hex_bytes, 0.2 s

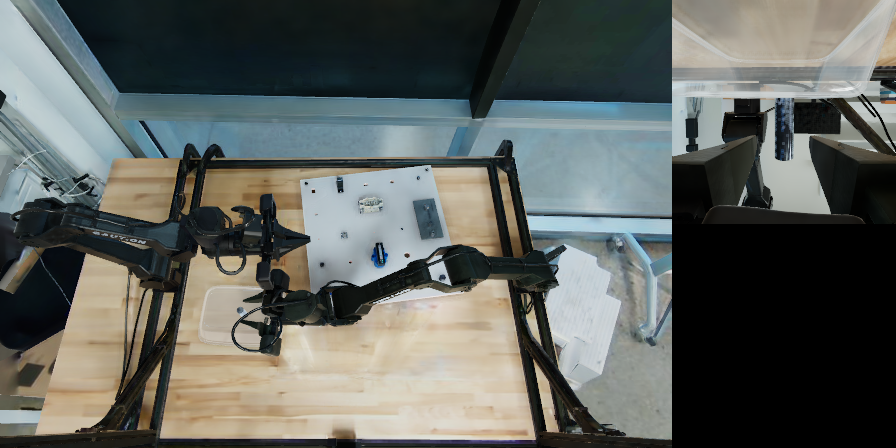R -219 927 219, -96 26 8, -8 0 -100, 43. Camera 1024, -1 90 43, 100 1 0

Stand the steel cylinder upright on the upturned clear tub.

761806684800800800736
